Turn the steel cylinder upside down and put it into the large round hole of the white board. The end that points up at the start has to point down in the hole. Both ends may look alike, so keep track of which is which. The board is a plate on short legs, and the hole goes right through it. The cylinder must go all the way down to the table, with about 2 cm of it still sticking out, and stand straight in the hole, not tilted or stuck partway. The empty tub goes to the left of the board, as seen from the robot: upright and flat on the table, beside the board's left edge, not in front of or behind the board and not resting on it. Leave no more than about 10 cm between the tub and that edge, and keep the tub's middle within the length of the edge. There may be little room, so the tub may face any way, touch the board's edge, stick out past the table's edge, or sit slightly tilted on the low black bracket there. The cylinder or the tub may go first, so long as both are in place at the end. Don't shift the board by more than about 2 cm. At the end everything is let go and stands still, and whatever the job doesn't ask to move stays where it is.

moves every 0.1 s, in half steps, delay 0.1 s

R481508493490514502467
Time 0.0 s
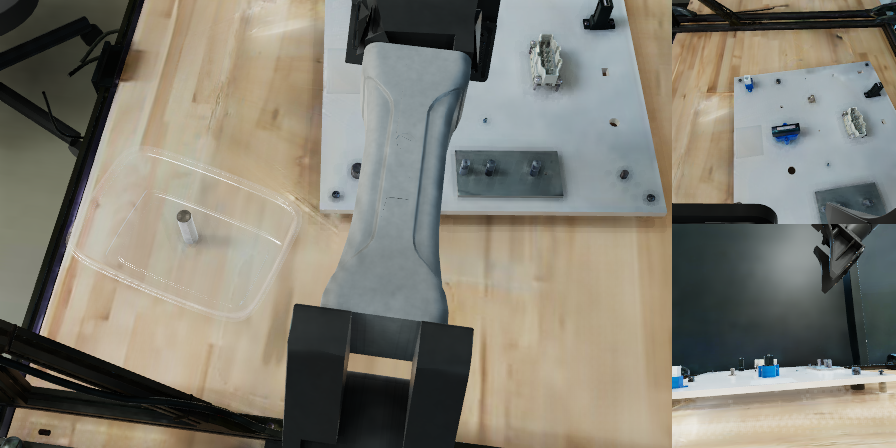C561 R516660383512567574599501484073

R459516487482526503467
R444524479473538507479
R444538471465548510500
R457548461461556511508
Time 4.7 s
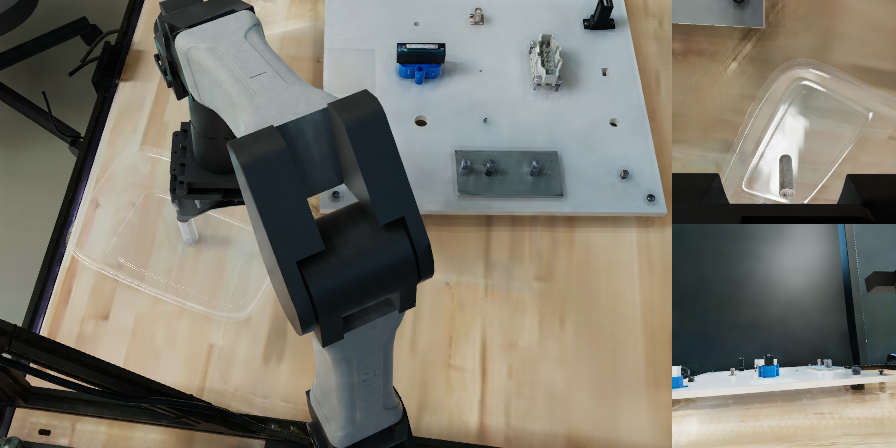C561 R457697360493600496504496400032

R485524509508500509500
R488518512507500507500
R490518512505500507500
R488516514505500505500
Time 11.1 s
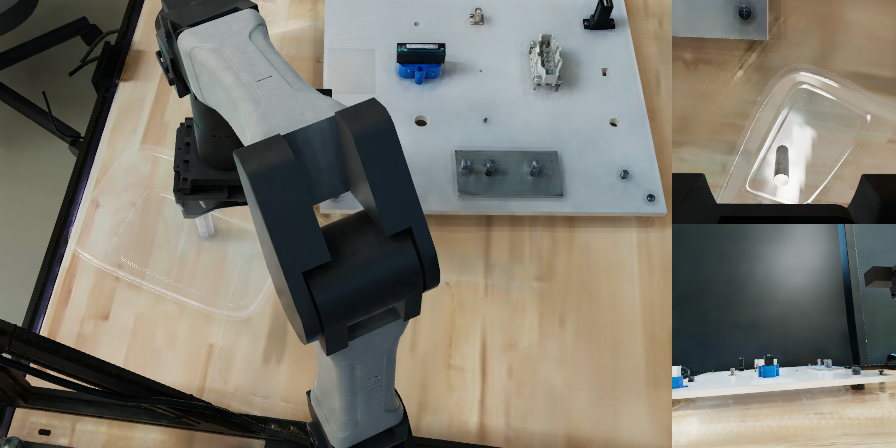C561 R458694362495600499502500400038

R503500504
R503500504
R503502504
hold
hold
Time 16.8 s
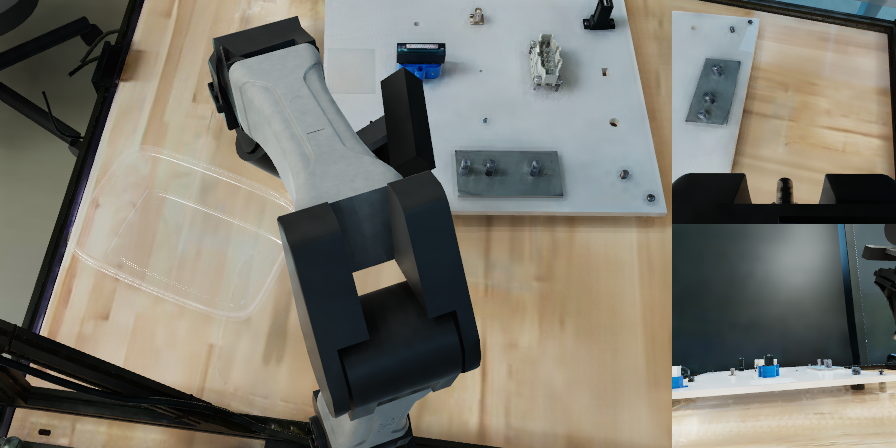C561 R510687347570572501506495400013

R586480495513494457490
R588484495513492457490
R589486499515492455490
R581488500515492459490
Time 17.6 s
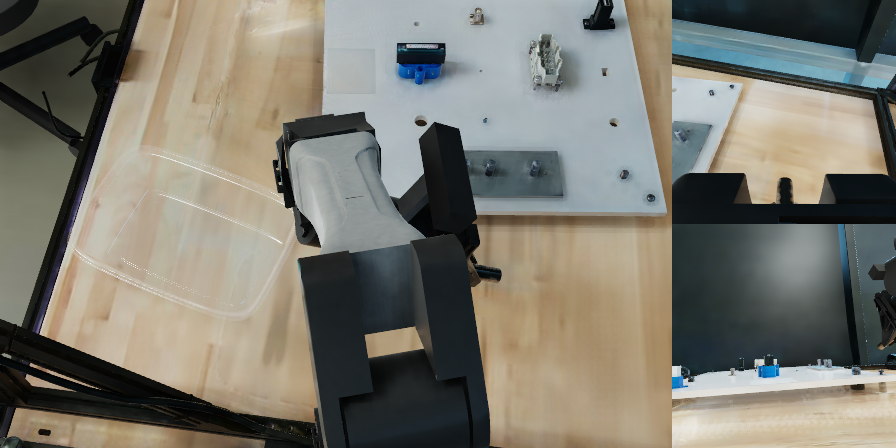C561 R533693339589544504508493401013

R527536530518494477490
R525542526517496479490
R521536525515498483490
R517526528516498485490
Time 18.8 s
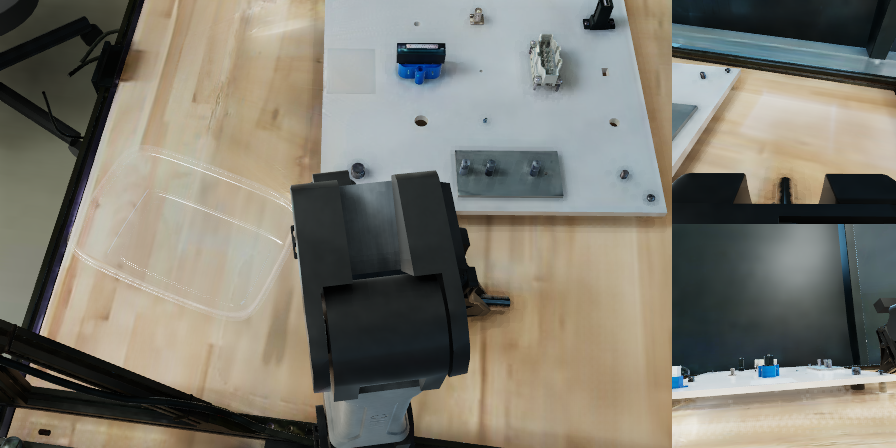C561 R538710340593535508510496401013

R508502511507500493490
R504502510507500495490
R501500508506500499490
R499500508
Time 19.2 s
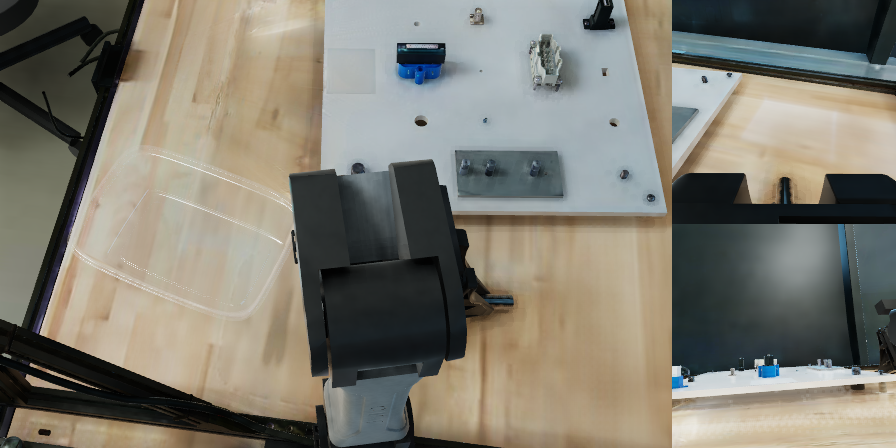C561 R539711341595531509510496401013

R499500506
R499500506
R499500506
R499500506
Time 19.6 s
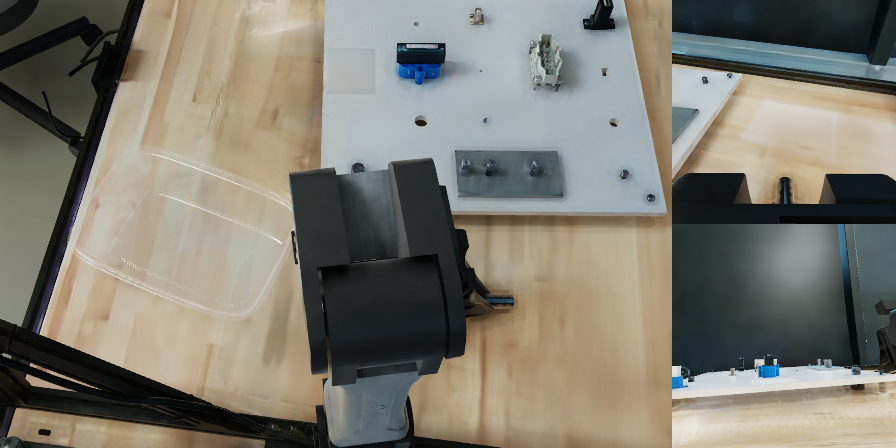C561 R539711341595531509510497401013

R499500506
R499500504
hold
hold
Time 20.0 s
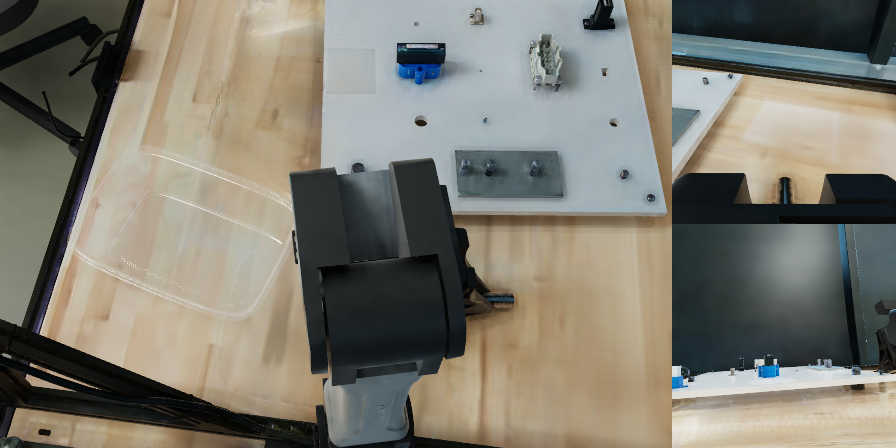C561 R539711341595531509510498401013

hold
R498504502
R498508502
R500508500502500500522
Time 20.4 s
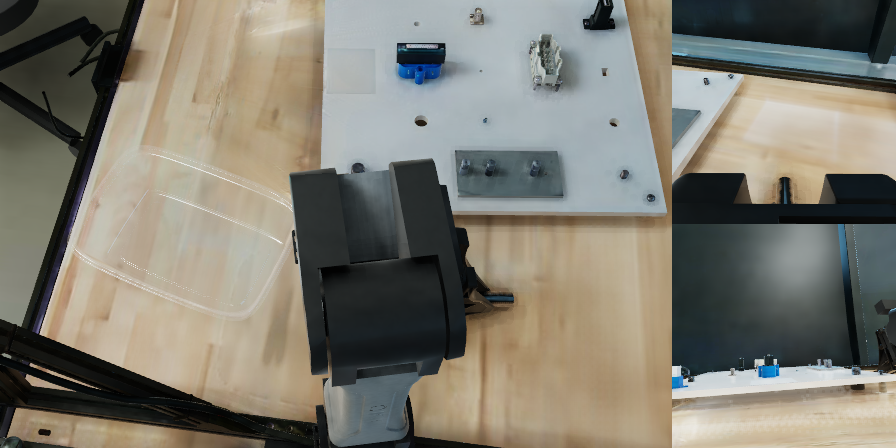C561 R539711341595531509510498401013

R500508500500500500522
R499508496498500500521
R501504496
R501504494
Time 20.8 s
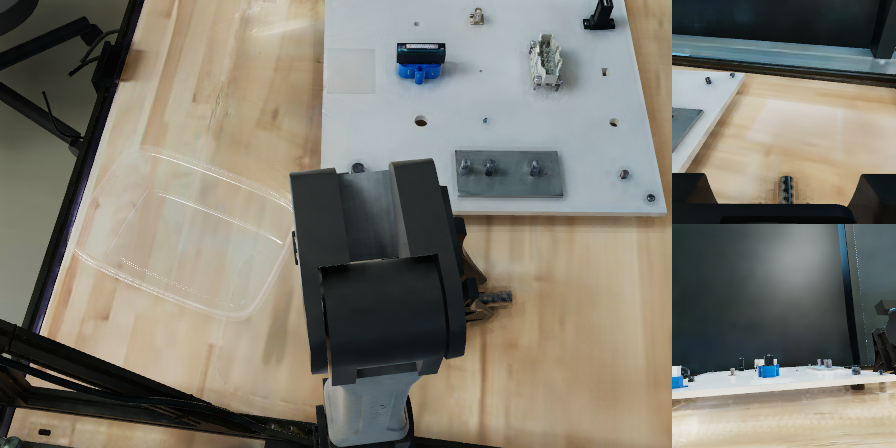C561 R539711342594532510510501401036

R501504494
R501502496
R501502496
R501496496497500517500
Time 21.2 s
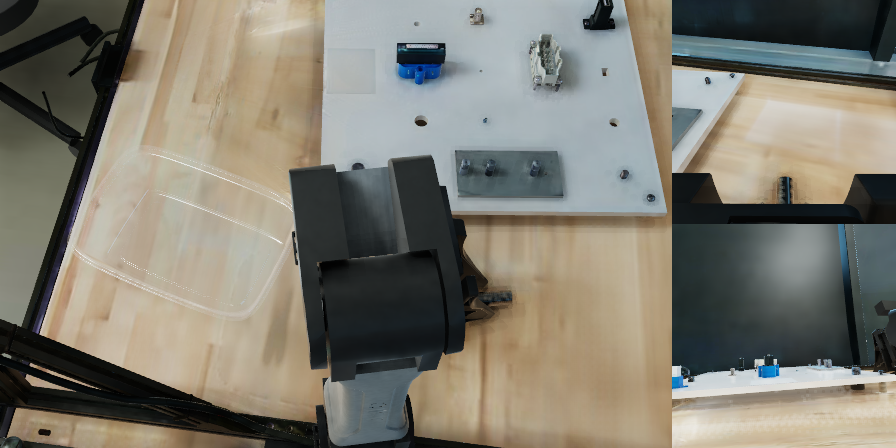C561 R539711342595531510510500401034

R501490496494500534500
R501488496492500548500
R498490500489494553500
R493496505487490555500
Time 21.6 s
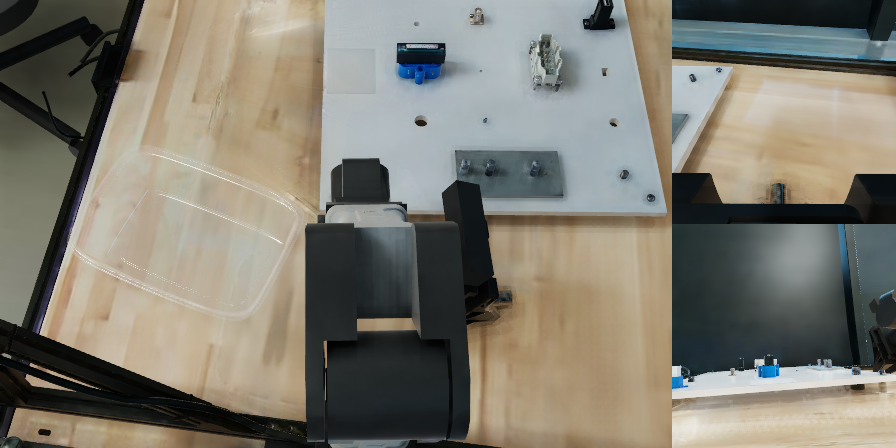C561 R540710340589546506505502400034

R492494512487488555500
R490494512489486557500
R490494510489486557500
R487494506489484557500
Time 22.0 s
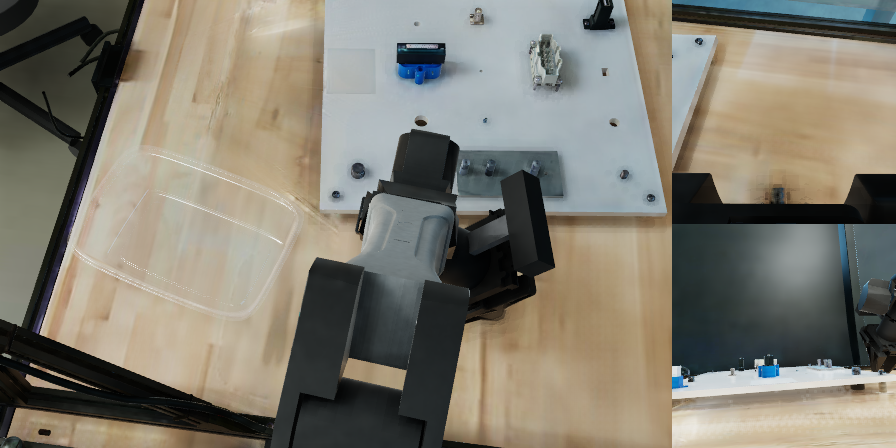C561 R541711341572569503504500400034

R487494506491484556500
R485496505492484558500
R484496501492486558500
R484494501492486558500
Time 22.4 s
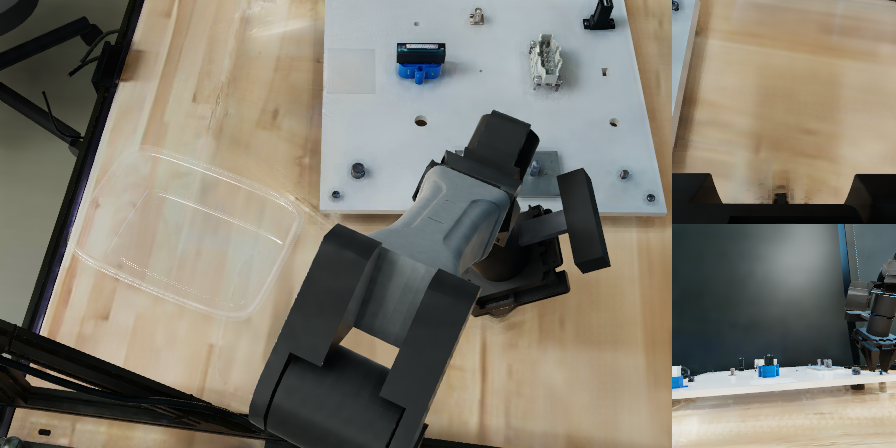C561 R541712341549587502504499400034

R486492500494486558500
R486490498494488558500
R486488498493488556500
R486488498495488556500
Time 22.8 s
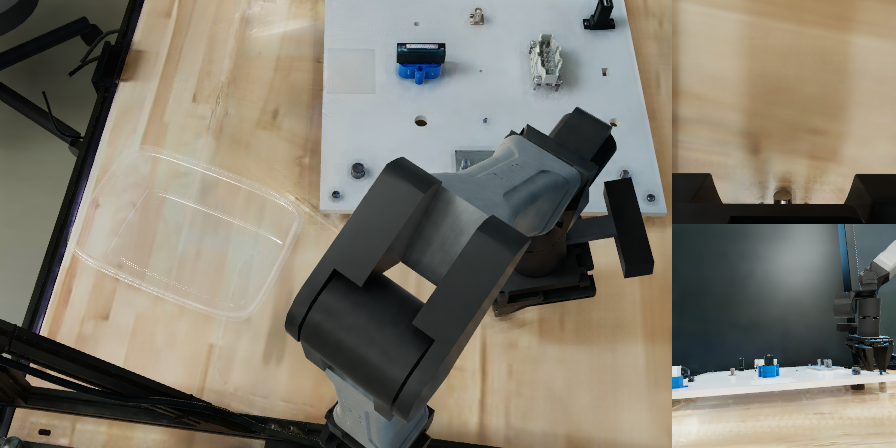C561 R540712342521598499505498400034

R485486496495490556500
R487486494495490556500
R489484494495490556500
R489482494495490556500
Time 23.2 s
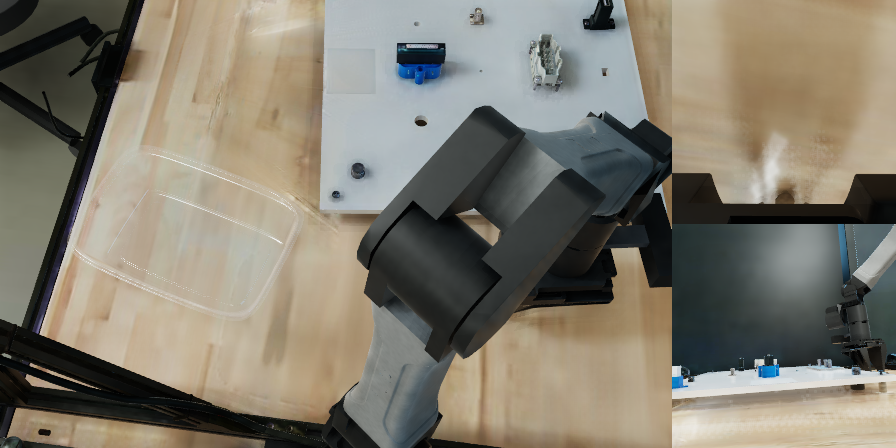C561 R540713342493600497507498400034

R489480494495492556500
R486480492497492539500
R486480490498492523500
R488480490500492510500
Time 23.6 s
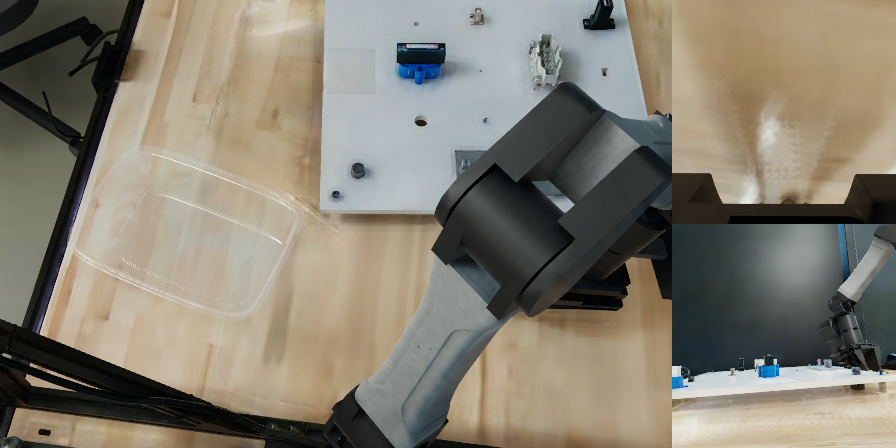C561 R540713343469595496508498400034

R495484493499494504500
R501488496
R504490497
R506492497
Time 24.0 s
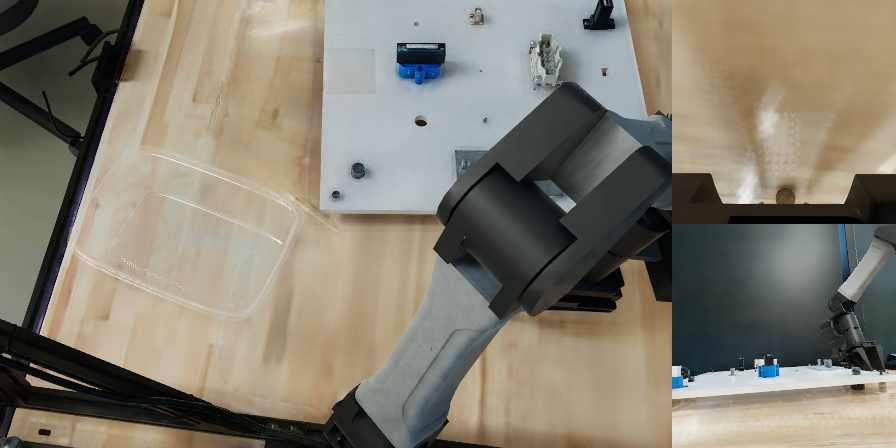C561 R538711342465594495510498400034

R506494499
R504496497
R504498497
R504500497
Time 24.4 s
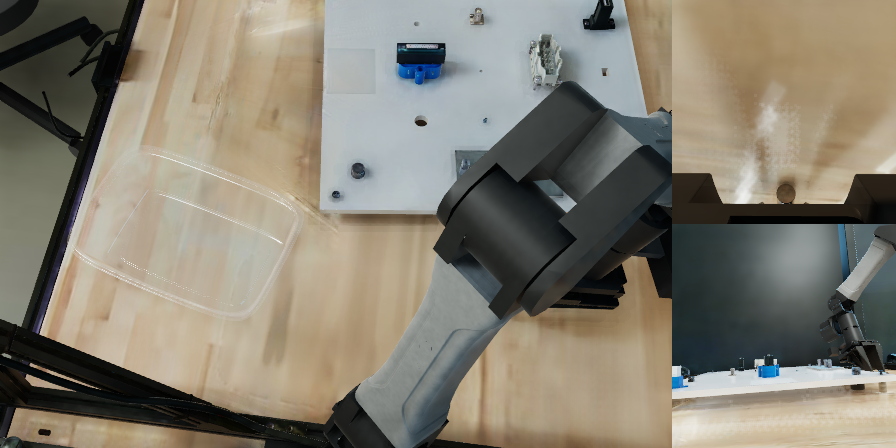C561 R538710342465593495511499401034

hold
hold
hold
hold
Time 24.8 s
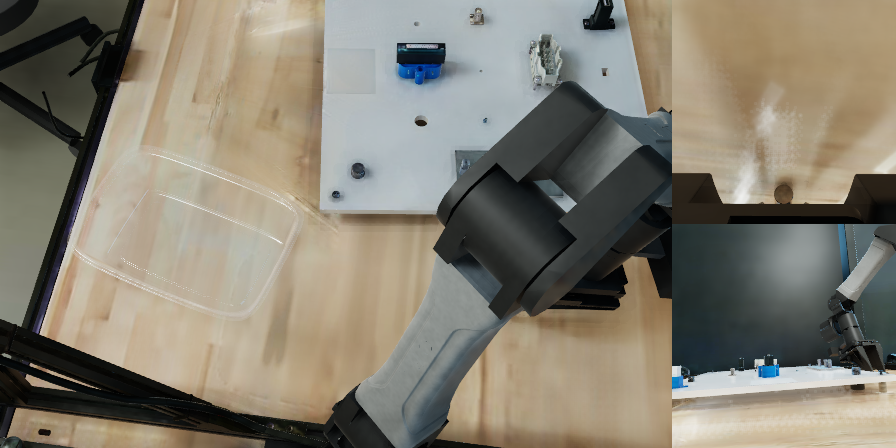C561 R538710342465594494511498401034

R500504502
R498510500
R498510500
R496516501
R494522499
R494520499
R491518497
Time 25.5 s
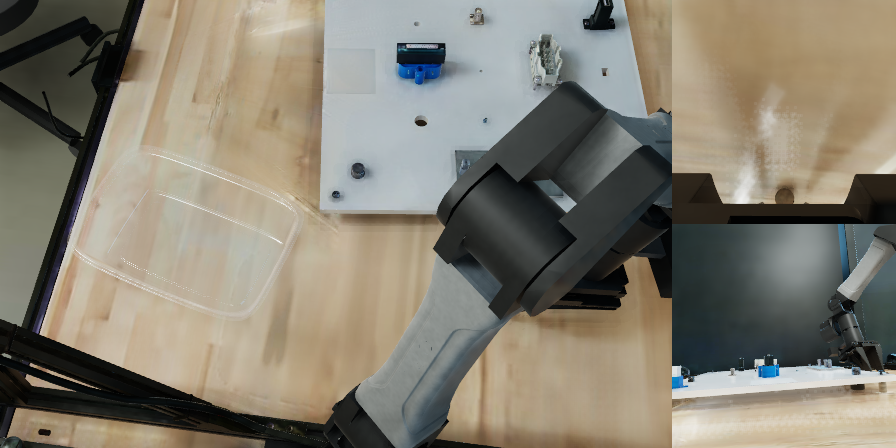C561 R539711342466594495511498401034

R494514499
R493514497
R491512497
R491512497
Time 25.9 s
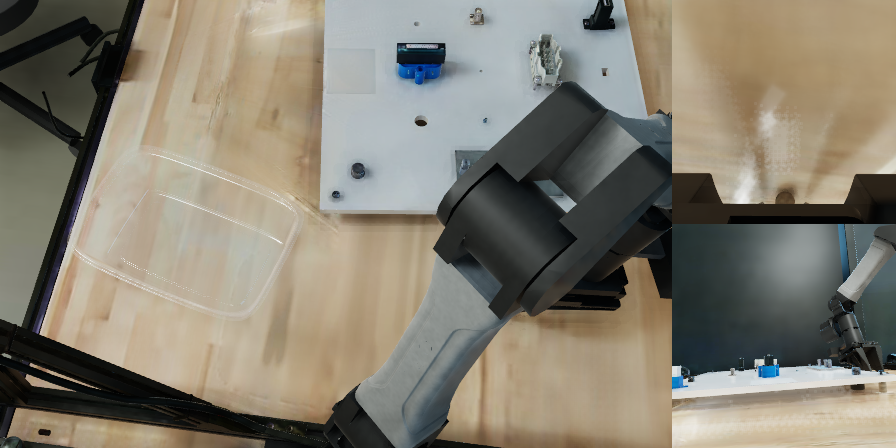C561 R539712342467594495511499401034

R491510497
R496508499
R498506500
R498504500
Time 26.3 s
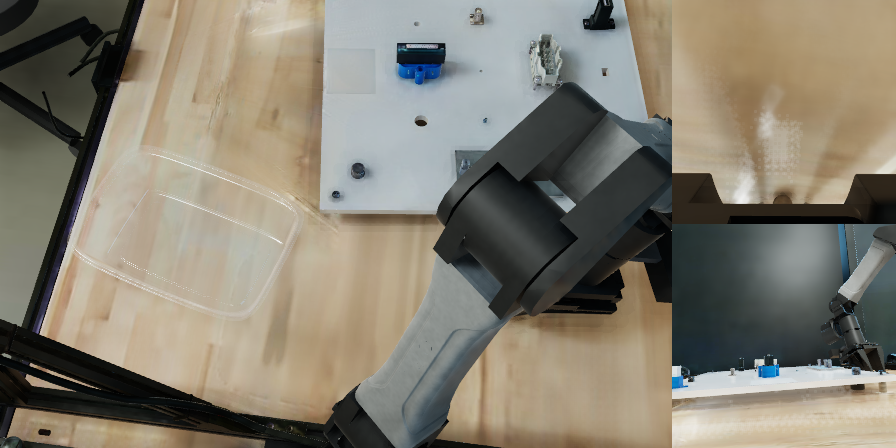C561 R538713341467594495511498401034

hold
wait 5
R500502500500500502466
R500502500500500502466
R499502494496500501479
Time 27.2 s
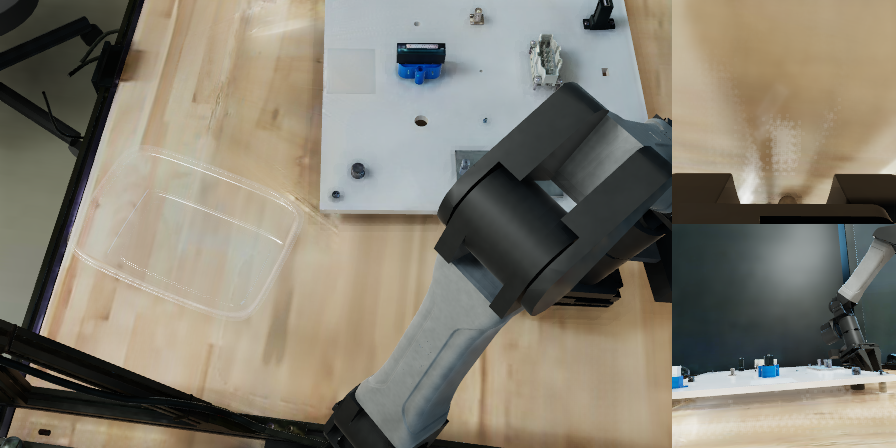C561 R538713343465594497510500400018

R501502492496498499488
R501502492496498499488
R501502492496498499488
R501502492
R501502492
R501502492
R501502492
R501502492
R501502492
R501502492
R501502492
R501502492
R501502492
R501502492
R501502492
R501502492
R501478494498496488490
R501452496498494478490
R499428508500484467490
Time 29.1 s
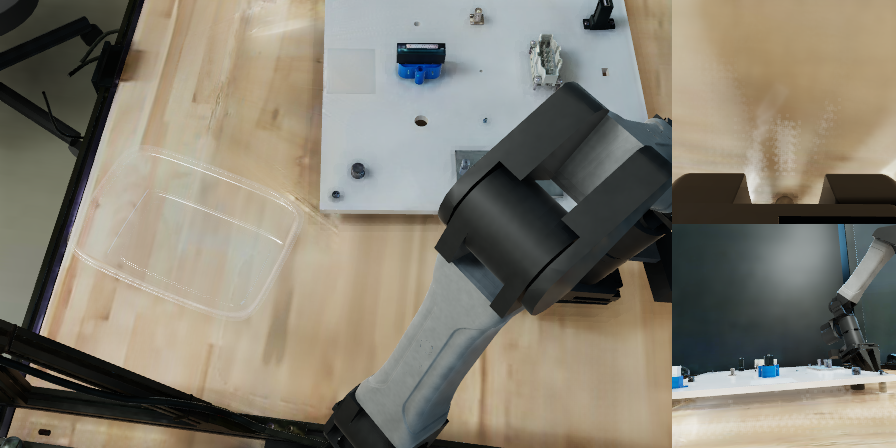C561 R538713342466594496510499401014

R498404525507478460490
R495392539511472459490
R496390545516470461490
R494400550516468463490
